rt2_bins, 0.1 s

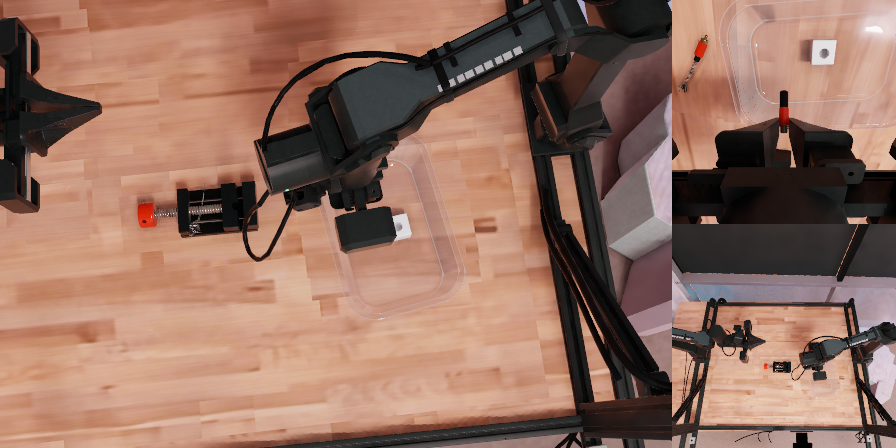R 289 63 98, 7 -2 -100, -10 99 -2, 9. Camera 336 342 1095, -3 -23 -97, -99 11 0

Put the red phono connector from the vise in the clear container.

0 124 129 118 127 148 131 255
